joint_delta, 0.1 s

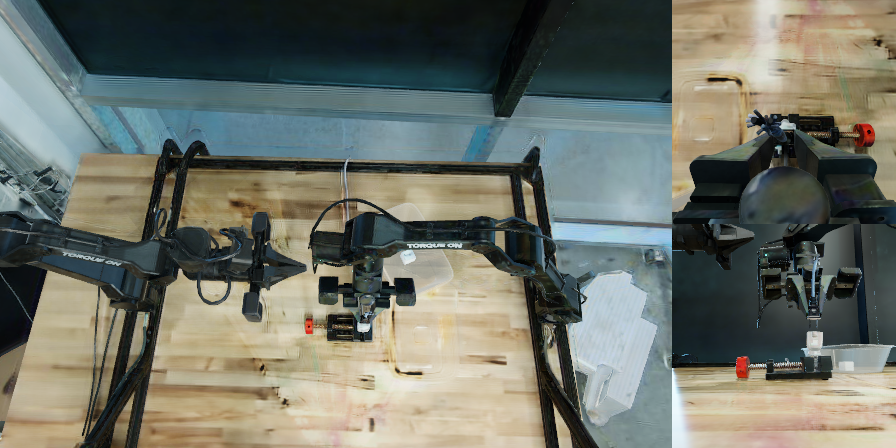R joints -5 126 107 -75 -30 83, 418 50 118, -1 51 -86, 100 1 -1, 19. Camera 473 269 1082, 1 -40 -91, -100 -3 0

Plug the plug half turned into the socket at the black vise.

R502502492510500501481
